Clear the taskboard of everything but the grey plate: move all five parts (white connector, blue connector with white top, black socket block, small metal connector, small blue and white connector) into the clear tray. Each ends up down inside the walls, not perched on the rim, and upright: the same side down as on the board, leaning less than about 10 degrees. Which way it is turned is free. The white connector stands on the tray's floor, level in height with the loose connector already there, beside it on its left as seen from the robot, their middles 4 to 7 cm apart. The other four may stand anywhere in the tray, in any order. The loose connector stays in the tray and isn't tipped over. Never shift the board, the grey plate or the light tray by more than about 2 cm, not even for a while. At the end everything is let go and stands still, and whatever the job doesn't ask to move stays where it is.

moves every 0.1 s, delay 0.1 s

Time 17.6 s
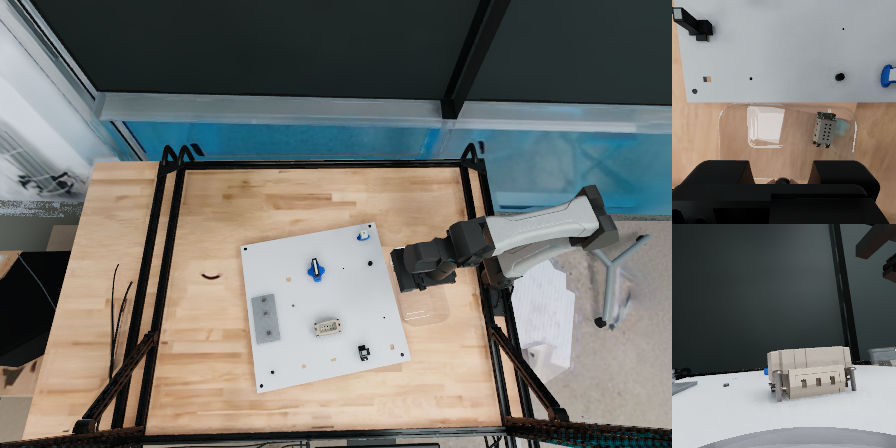C566 R558736316486599495481503598015

R467536489500499503490
R471538492500500505490
R474536494500500506490
R478527496500501506490
R479524497500501506490
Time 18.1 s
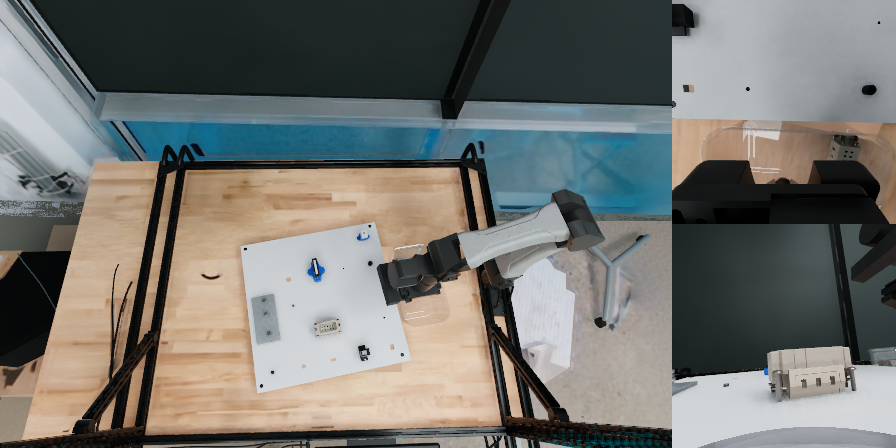C566 R555749314488599495480503598015

R480521497500501506490
R483522498500500505490
R485520499500500504490
R485517499500500504490
R485516499500500504490
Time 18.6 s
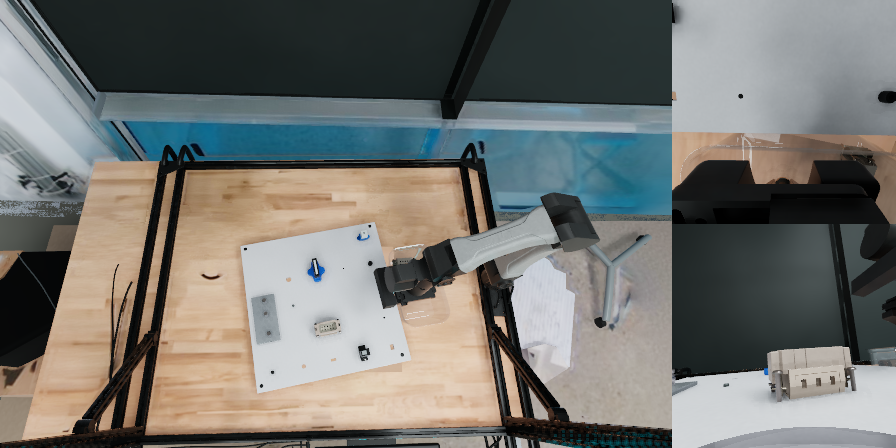C566 R553755313486599494480503598015

R486514499500500504490
R489512501500500503490
R492511503
R494510504
R493508504
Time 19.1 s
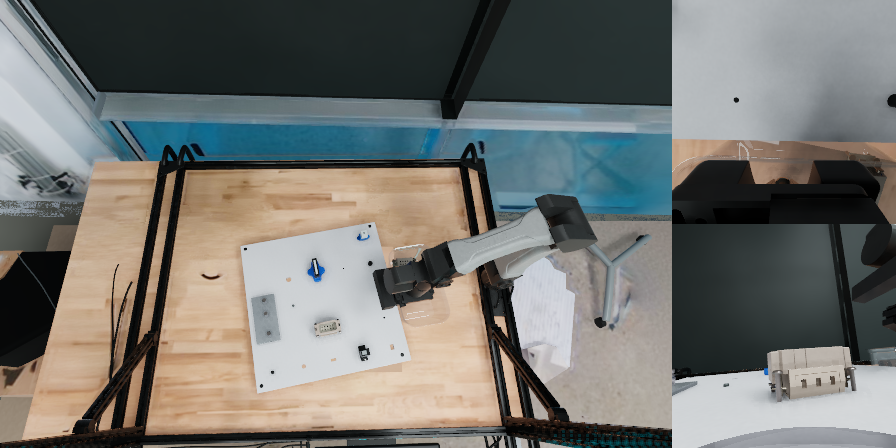C566 R553758313486599494480503598015

R491505502500500503490
R488503502500500504490
R489503502500500504490
R489503502500500503490
R490503502500500503490
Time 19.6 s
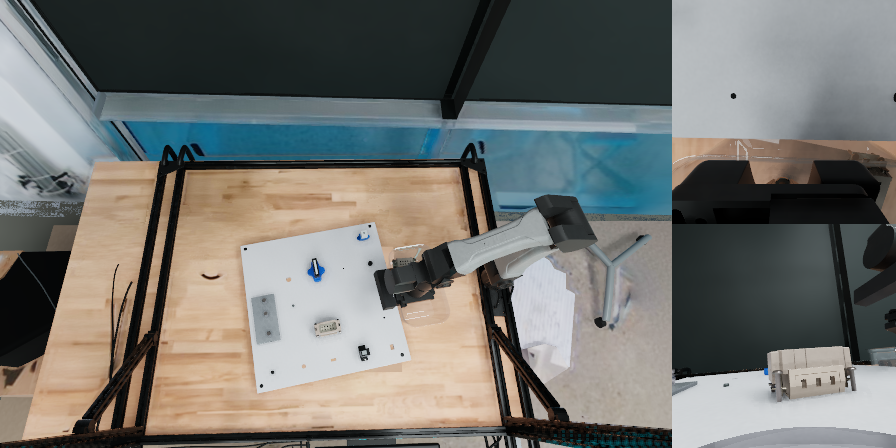C566 R553759313486599494480503598015

R491503502
R493503502
R496503501
R499501501
hold
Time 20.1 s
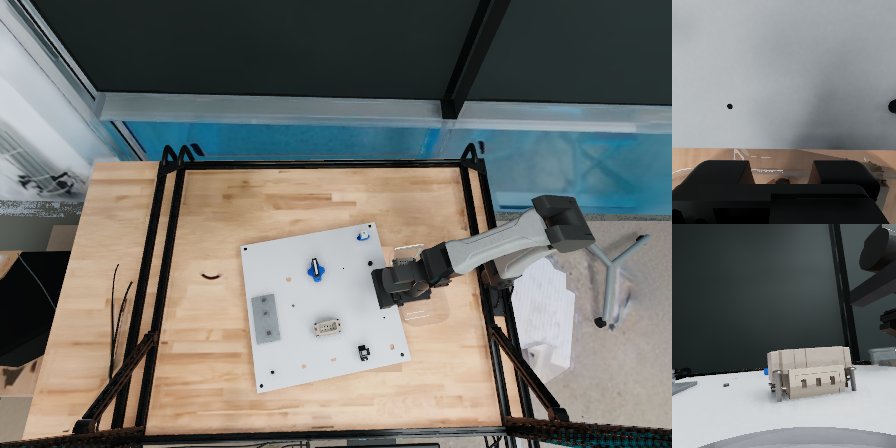C566 R551759314483598494480503598015

hold
hold
R500500501501500500514
R500500501501500500511
R500500501501500500510
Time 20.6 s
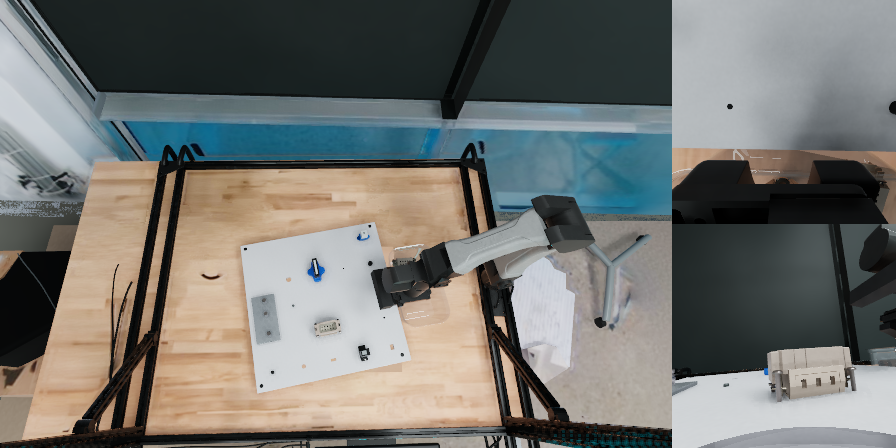C566 R551759314483598494480503598029

hold
hold
hold
hold
R500493500
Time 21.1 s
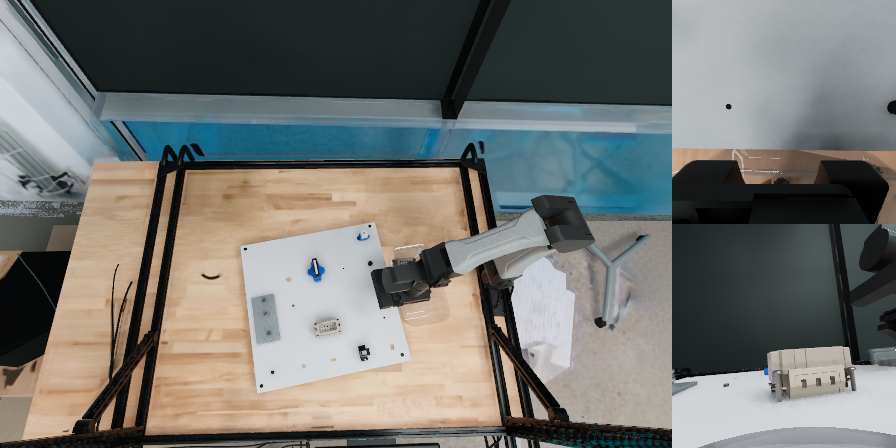C566 R551759314483598495480502598025

R501487499
R500471499
R499455498
R489444494
R484441491
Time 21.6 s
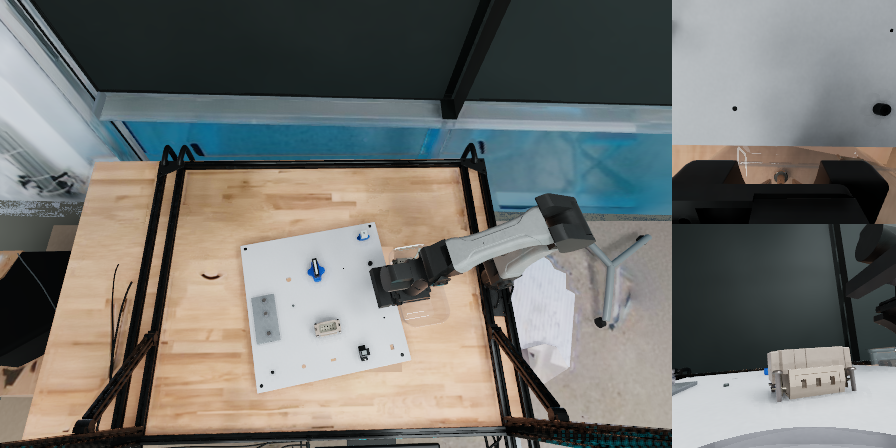C566 R548751314482598495480501598025

R479455487499500500527
R478472484499500498527
R478488482500501496515
R489495487500502495500
R484494485500502498500
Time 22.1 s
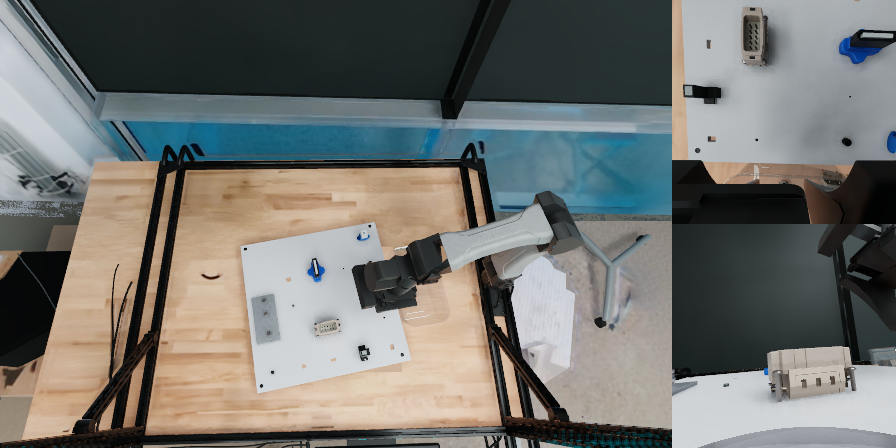C566 R534739308478597494478501598053

R478493483499502500500
R467494479499502501500
R473495482
R472495482499502502500
R470495481498502502500
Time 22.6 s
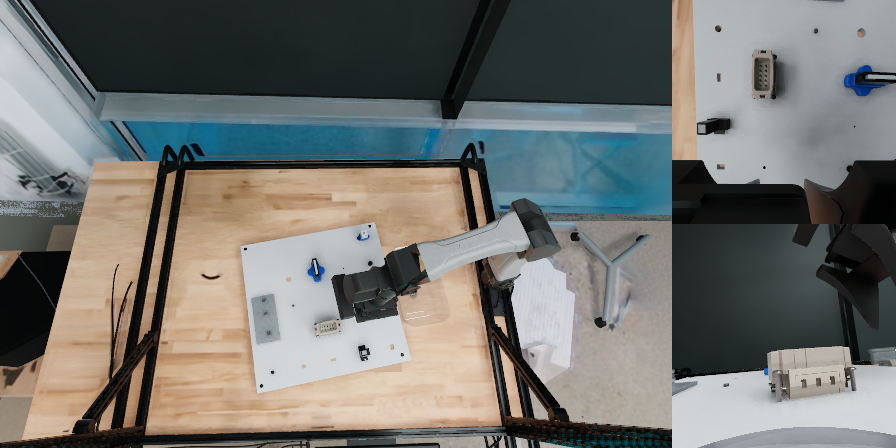C566 R523738303476597494478501598053

R463494478498502503500
R472496481498502502500
R475496482499502502500
R477496483
R475496483499502501500
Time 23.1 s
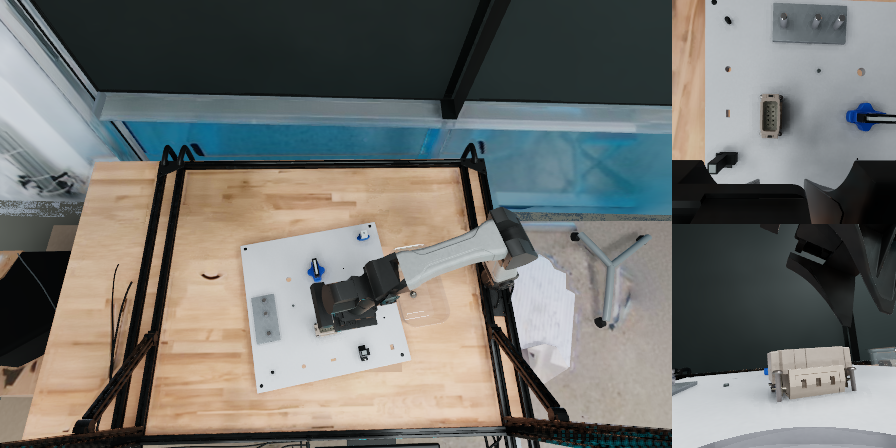C566 R509738297471595492478501598053

R480497485499502501500
R488498488
R494498491
R496498491
R498499492
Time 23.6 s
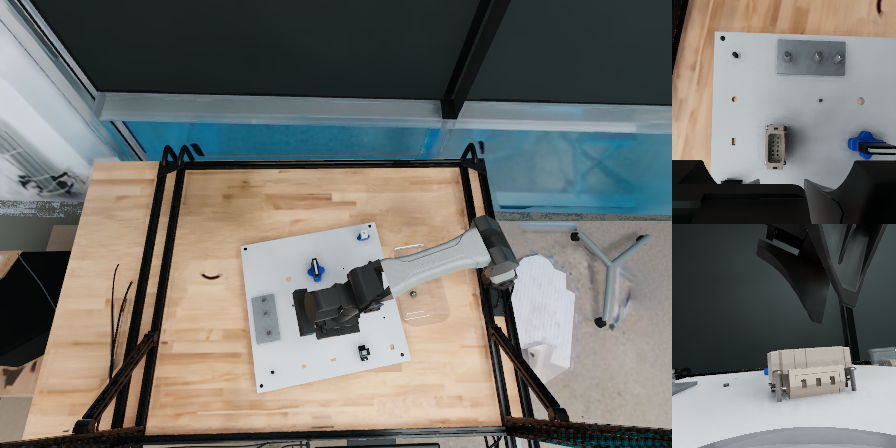C566 R500737294467594492479501598053

R498499492499501498500
R498500491
R499500491
R497499490
R499500491
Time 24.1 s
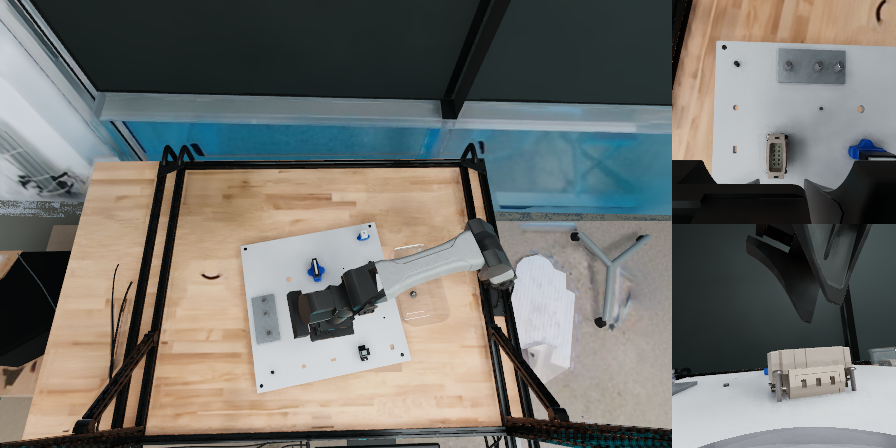C566 R497737293467594492479501598053

R503500493500502497500
R506500495500502497500
R507500495500501497500
R506500495500501497500
R506500495500501497500
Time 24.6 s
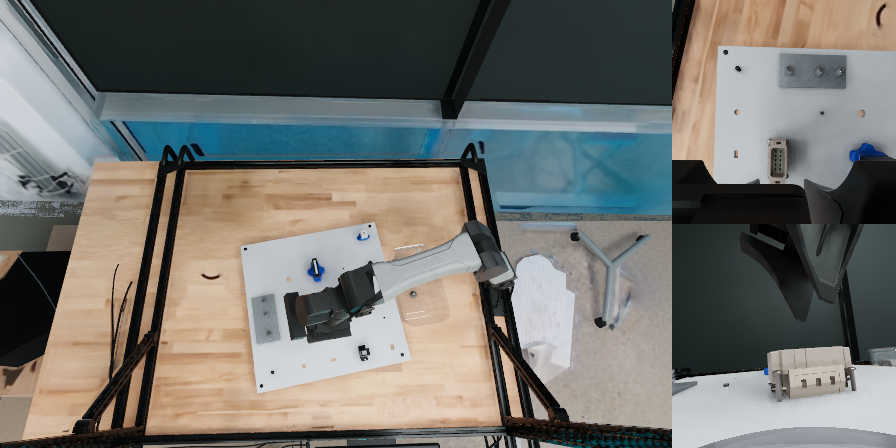C566 R496737292467594492479501598053

R505500496
R503501498
R502501500
hold
hold
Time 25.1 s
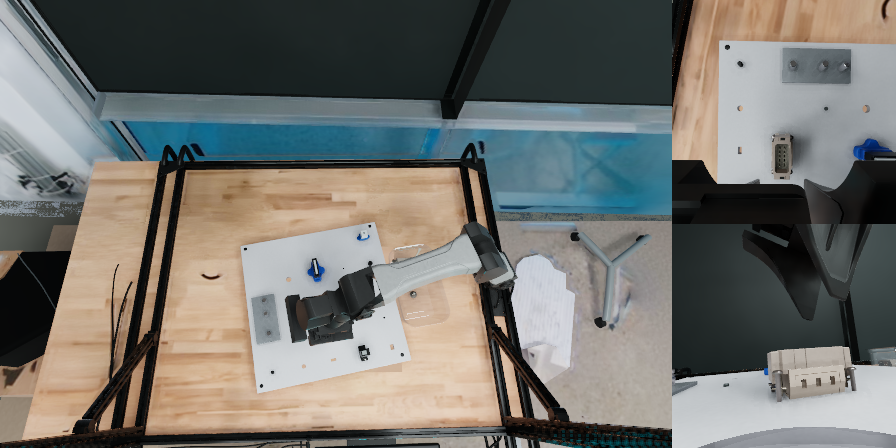C566 R498737291469595492480501598053

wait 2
R497504500
R495509499
R493517499
R490522498
R488523498499501502500
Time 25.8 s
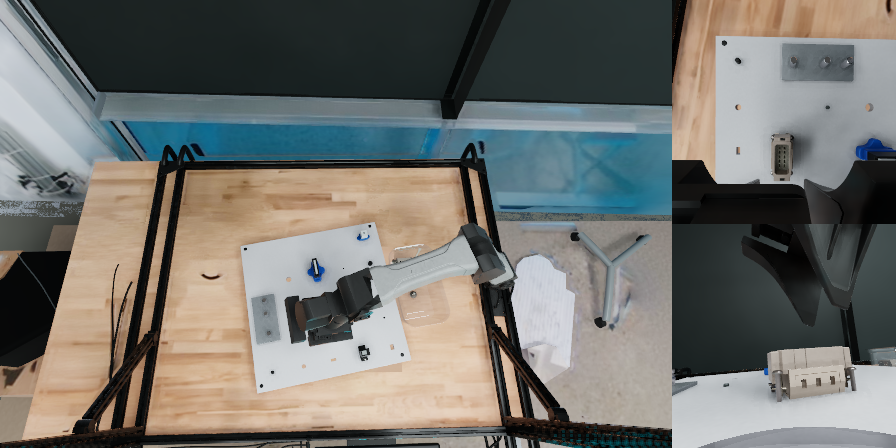C566 R497739291471595493480501598053

R490521498
R491520499
R492517499
R491516499
R492516500
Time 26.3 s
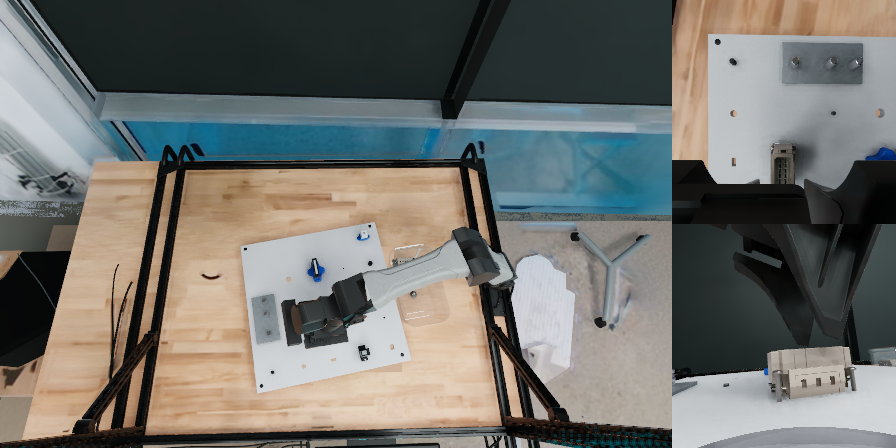C566 R495744290470595492480501598053

R493517500
R495514500
R495514501
R495513501
R496512501
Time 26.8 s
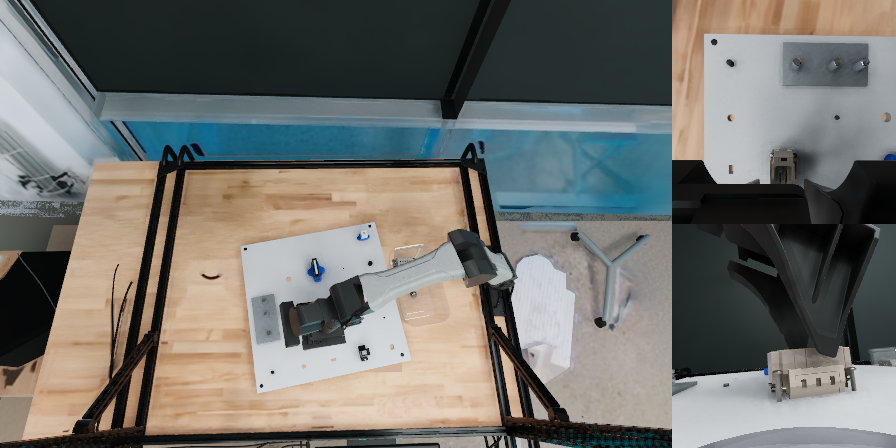C566 R494747290470595492480502598053

R497511501
R497510501
R497509501
R497509501
R498507501
